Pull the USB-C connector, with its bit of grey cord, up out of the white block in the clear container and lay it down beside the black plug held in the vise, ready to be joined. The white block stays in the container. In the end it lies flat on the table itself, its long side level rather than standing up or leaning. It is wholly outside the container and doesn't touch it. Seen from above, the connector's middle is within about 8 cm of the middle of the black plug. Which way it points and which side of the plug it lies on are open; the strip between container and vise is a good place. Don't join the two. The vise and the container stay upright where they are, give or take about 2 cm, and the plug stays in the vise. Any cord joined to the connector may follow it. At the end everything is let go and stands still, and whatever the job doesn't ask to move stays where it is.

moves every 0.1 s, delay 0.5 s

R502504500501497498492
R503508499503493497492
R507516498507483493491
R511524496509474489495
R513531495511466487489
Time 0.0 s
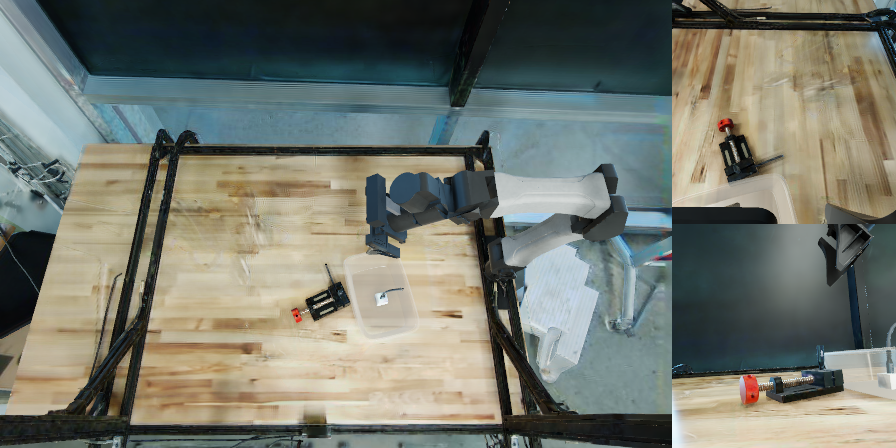C566 R524711335426567503502498600074

R511534494511460487500
R510536493509456488489
R510535492507453490500
R510533490504452494488
R509531489502451497495
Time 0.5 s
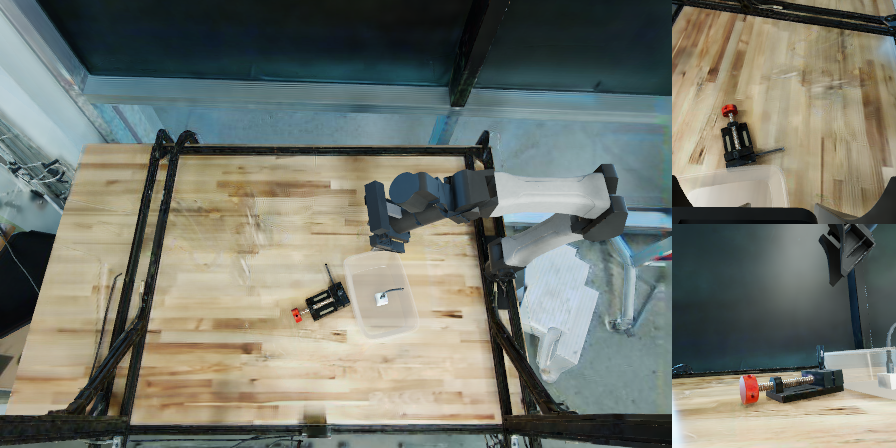C566 R526714335429571497486491599055

R510533488498450500488
R511536487494450502500
R512538485488452505500
R514541482484454507500
R515543478478460509500
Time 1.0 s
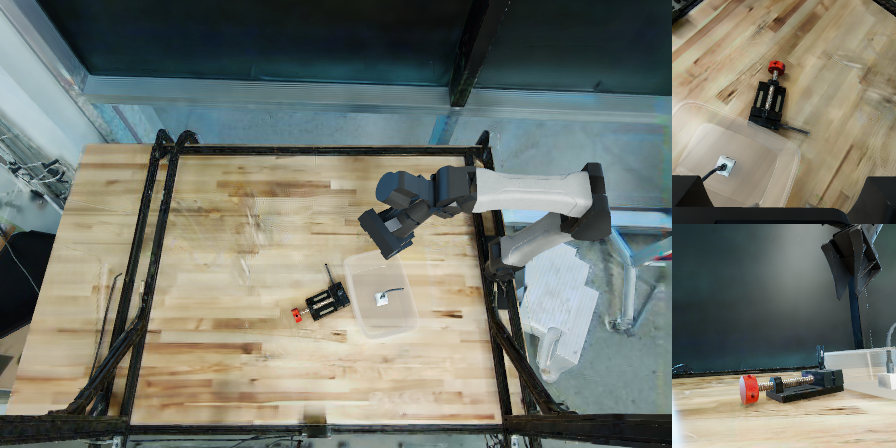C566 R530723334447581473438485577036

R514542476474465510500
R511537476476474507500
R508531478480482505500
R506521482487489502500
R509517486491494498500
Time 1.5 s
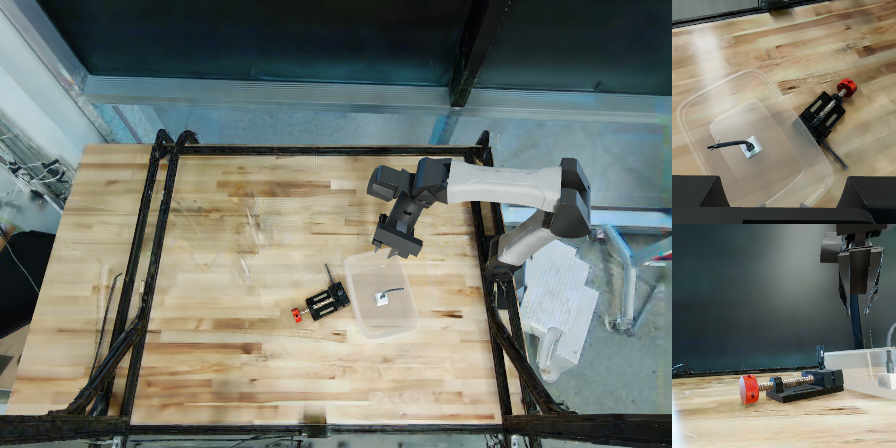C566 R533734332469575442406487533029

R510513490493497496500
R511513492495499495500
R511512493495500494500
R512512493496500493500
R512512494496500493500
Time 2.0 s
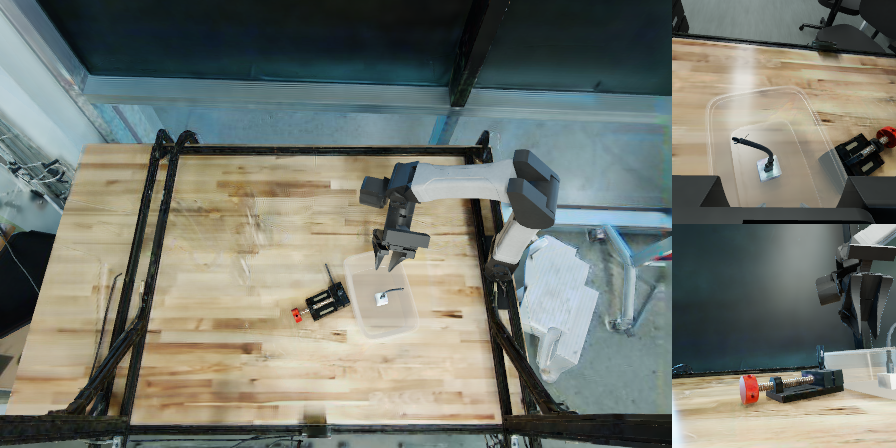C566 R534744326483559421402482508029

R511512494496500493500
R510510495497500494500
R506506497498500496500
R503502499
hold
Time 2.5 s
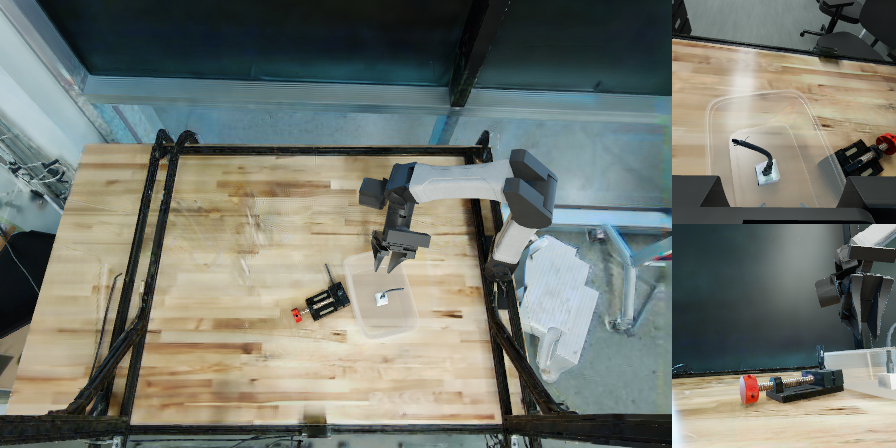C566 R534745325484557420402481507029

hold
hold
hold
R499504498500499499500
R498507496499498498500
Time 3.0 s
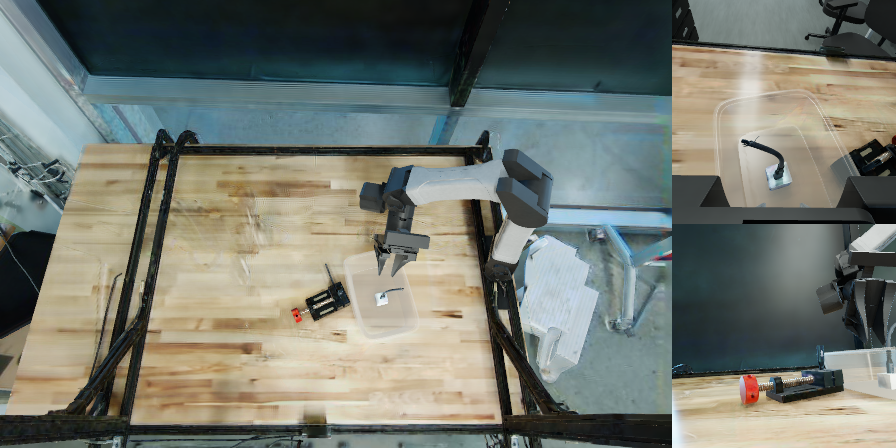C566 R537747324486556418401486507029

R495514492498496495500
R492518487498493493500
R489518485499492494500
R486514487500492497500
R487507492500495500500
R488503495501496501500
R489499499501498503500
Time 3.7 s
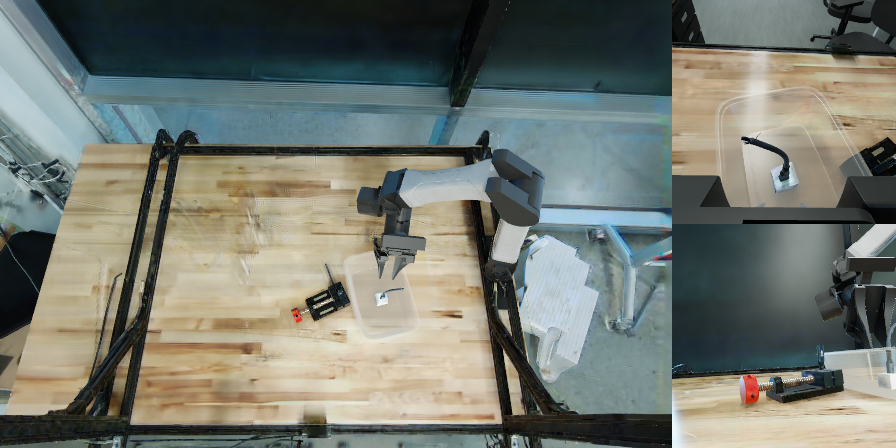C566 R538752322492554416400494505029

R489496500501498504500
R490496501501499504500
R490496501501499504500
R489496501502499504500
R489496501501499504500
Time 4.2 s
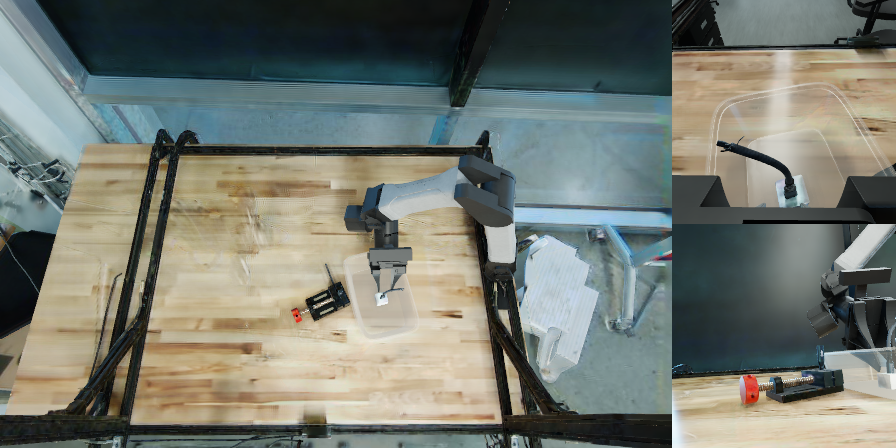C566 R537758317504552415400503498029

R491497501501499503500
R495498501
hold
hold
hold
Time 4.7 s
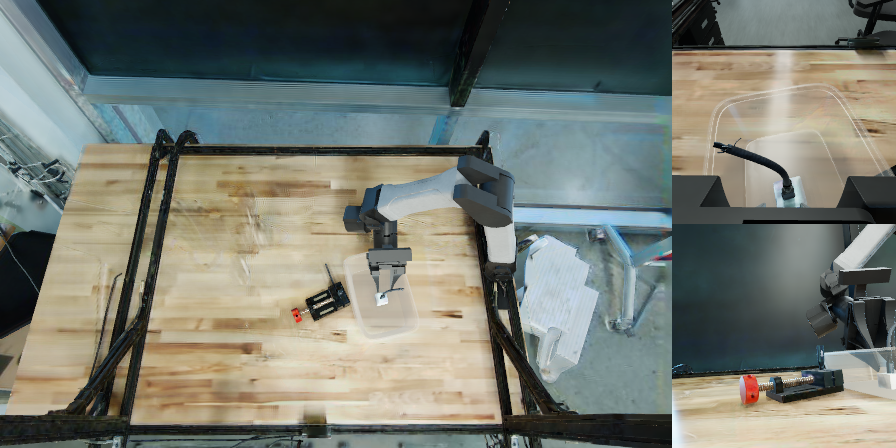C566 R536758317504552415400502497029

hold
R501501497
R502501494501498500500
R504501490501496500500
R505500488501496499500
R505501490501496499500
R504501493
R503501497
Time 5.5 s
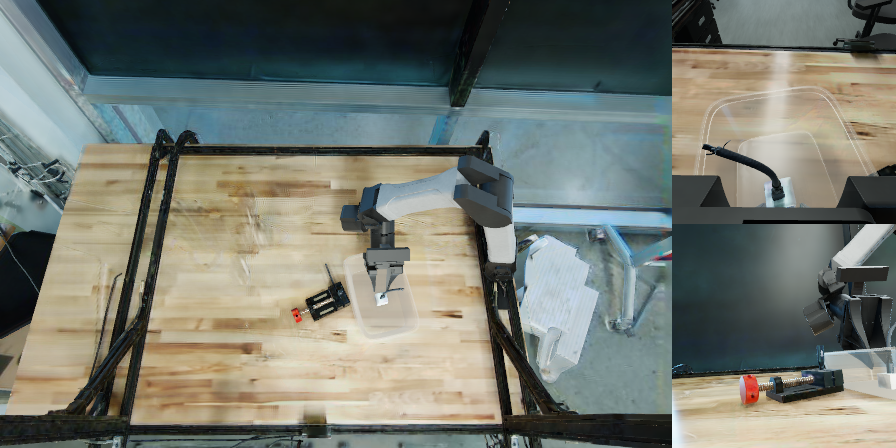C566 R534757317503553415400499496029

R502501500
R502501501
R502501501
R502501501501500499470
R502501501501500499470
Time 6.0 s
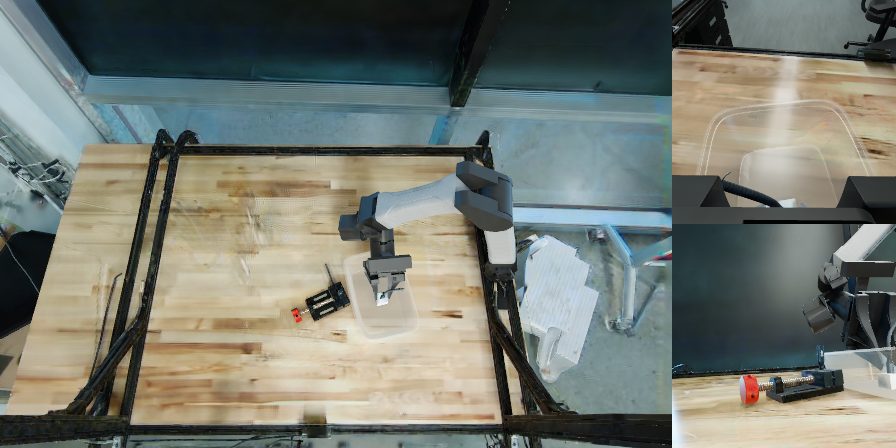C566 R535757312509553415401499490029

R502501501500500499486
R502500501500500500491
R502500501500500500491
R502500501500500500491
R502500501
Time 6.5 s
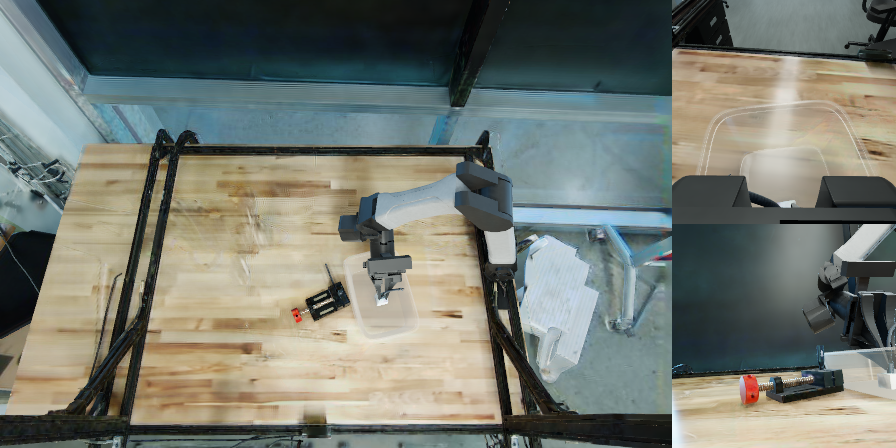C566 R535757312509553415401499489011

hold
hold
hold
hold
hold
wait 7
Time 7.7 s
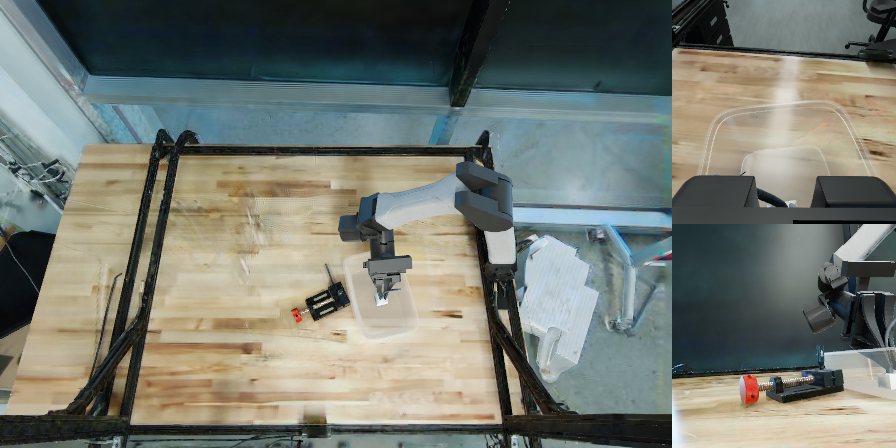C566 R535757312509553415401499489009

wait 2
R500498500
R499496500501500501492
R499491500501500503492
R497486500501501504492
R495479500501501507492
R495475500500501508492
R492466501503505504492
R489459501506510499492
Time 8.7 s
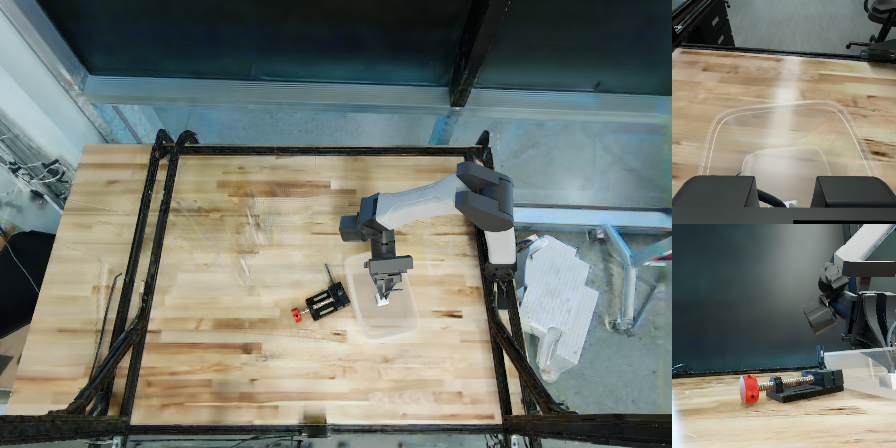C566 R536757312509553416401499489008

R476459505509519488492
R463460507511527480492
R459470508511533472492
R464483508510537465492
R468495508508539461492
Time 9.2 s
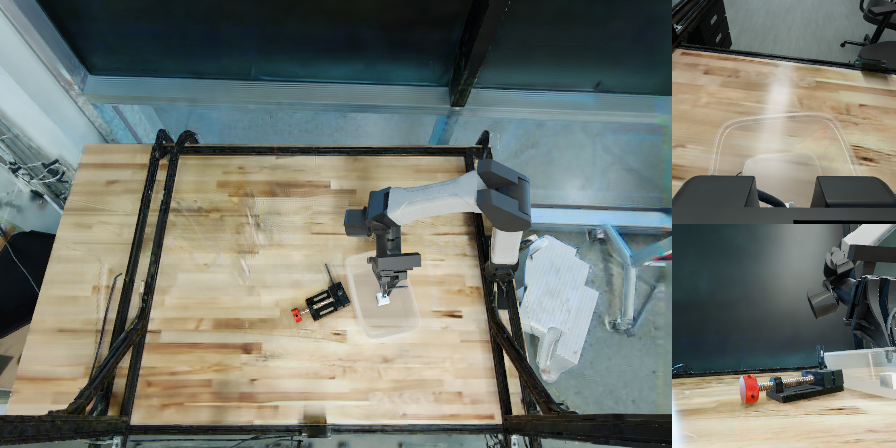C566 R537750313505556417401495490008

R470499508508541460492
R470498507507542463492
R469498506507543465492
R470499505506545466492
R469501505505546467492
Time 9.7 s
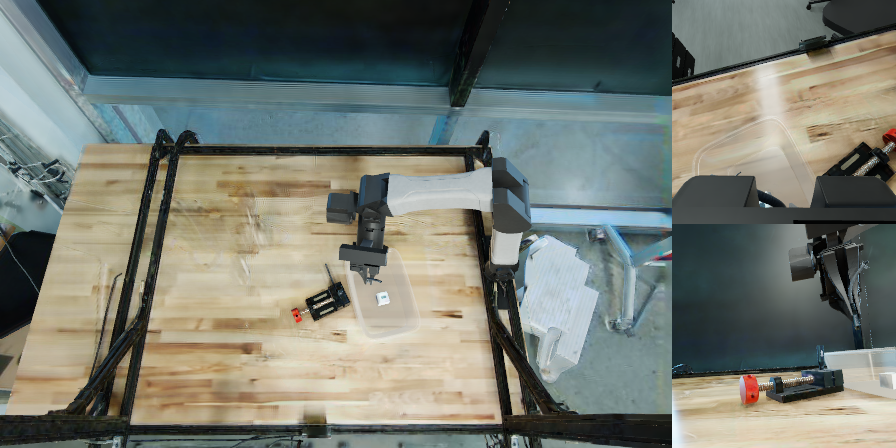C566 R524737316495567426405519524008

R470503505504547467492
R469504505504547468492
R468506507504548470492
R467508509504549471492
R468512509503550472492
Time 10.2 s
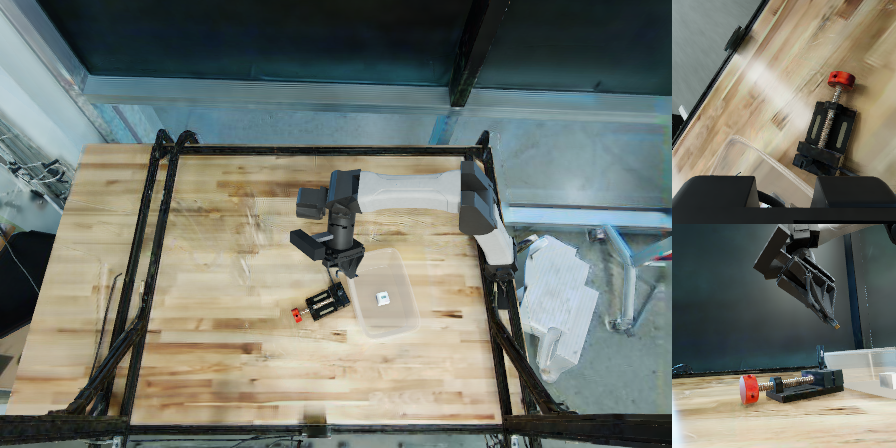C566 R514737320492577436445550567008

R469515508503550472492
R471521507503549471492
R472525507503548471492
R476531506503546471492
R480535506504544471492
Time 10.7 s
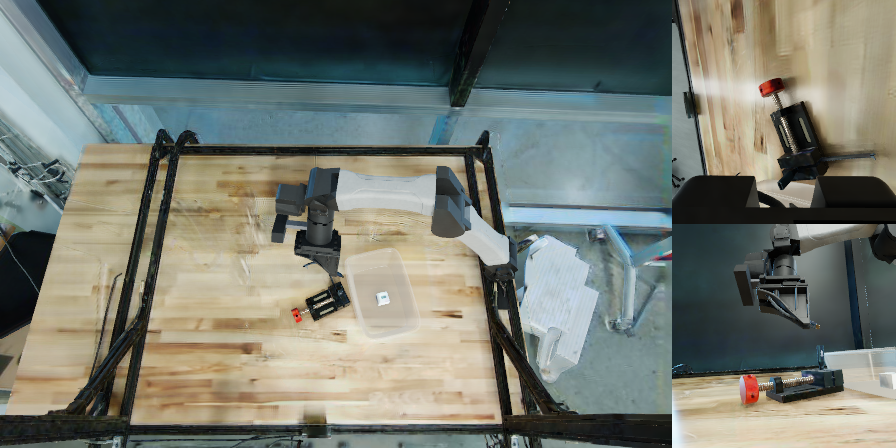C566 R505739322490584447510554584008

R484536504503534477492
R486536503502524483492
R488533503501514489492
R490530503500509493492
R491525502499505496492
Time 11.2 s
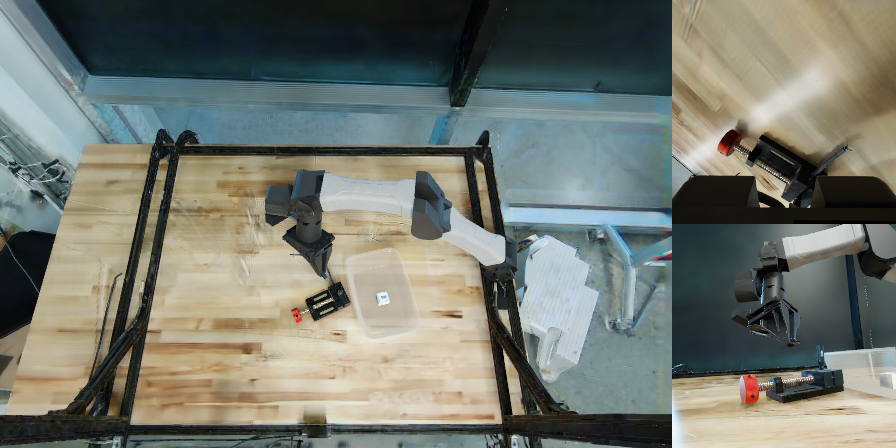C566 R498747324496590456570534563008

R492521502499504498492
R491517502
R492514502499502499492
R493512502
R493511502
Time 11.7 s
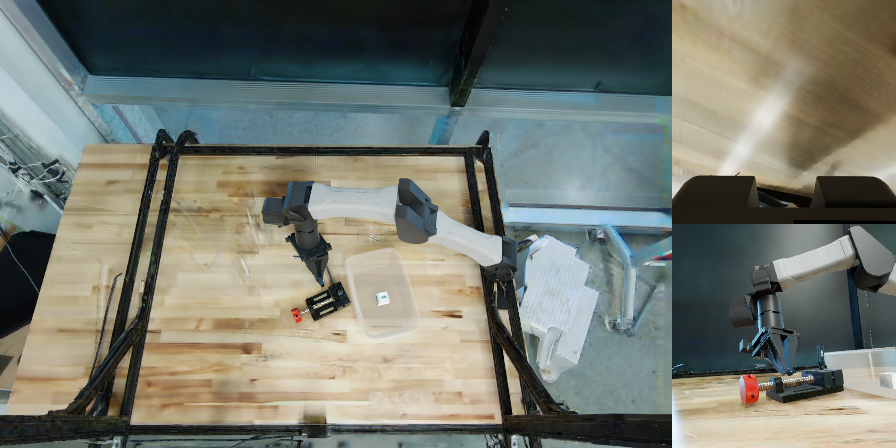C566 R496760324506591459588515545008

R493508502
R493505502
R493505502
R493505502
R495505501
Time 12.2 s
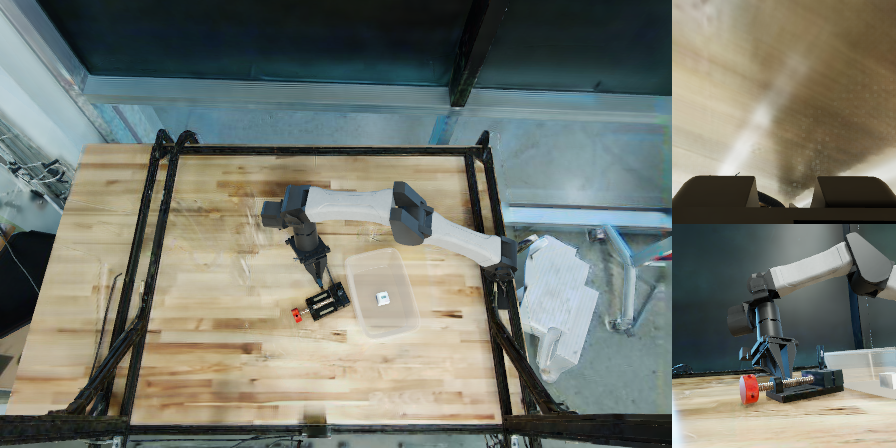C566 R496764325508591459589512544008

R496504501
R498503500
R498502500
R499502500
R499502499
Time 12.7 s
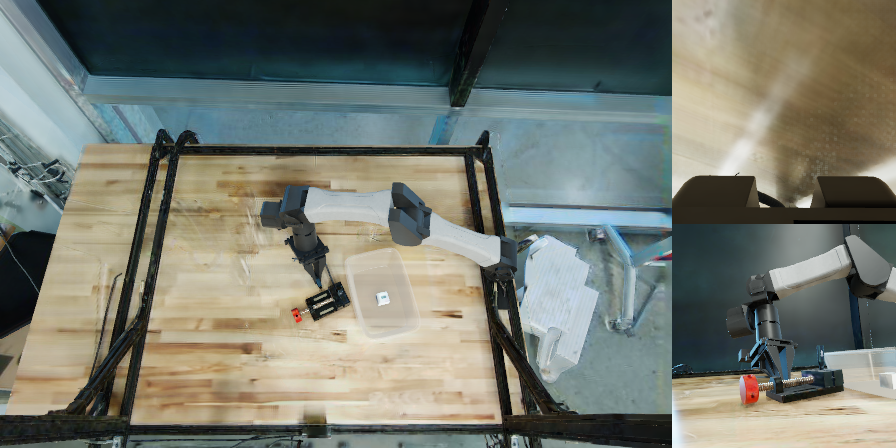C566 R495765325507591459589513544008

R500502499
R500502500
R500502500
R500502499
R500502499
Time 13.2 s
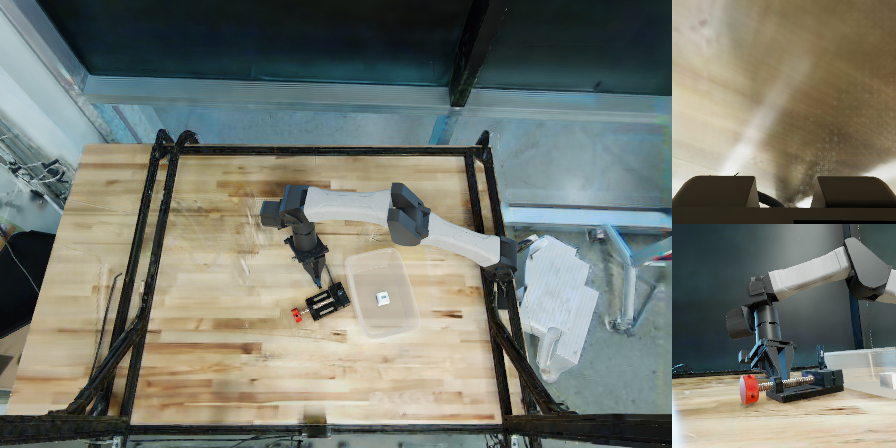C566 R495765325507590458590513543008

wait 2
R500502500500500500514
R500502500500500500511
R500502500500500500510
R505503501
R505503501
R505503501
R504503501
R504498501502499499500
R504494501502499500500
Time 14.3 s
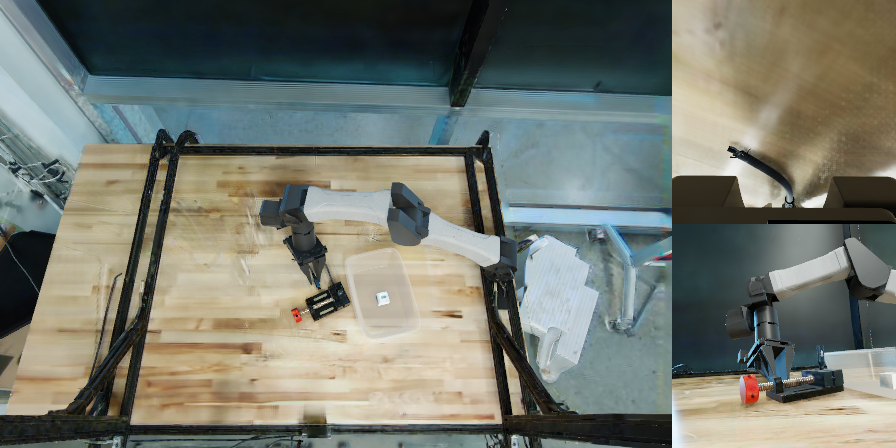C566 R493764325505590457590515542019

R504483501503499503500
R503471501504499505500
R503464502510499509500
R501456503516498513500
R500450504518499516500
R499448500518499517500
R501456499513499513500
R504465500509500508500
R504476500505500505500
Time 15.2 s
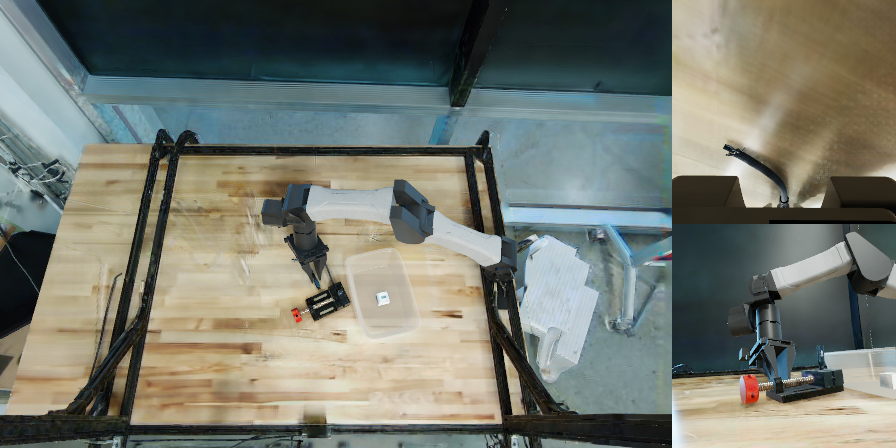C566 R494764326503592462589515542018

R504480499503500503500
R504479497502499503500
R503477496501499504500
R503476495500499504500
R503476494500499504500
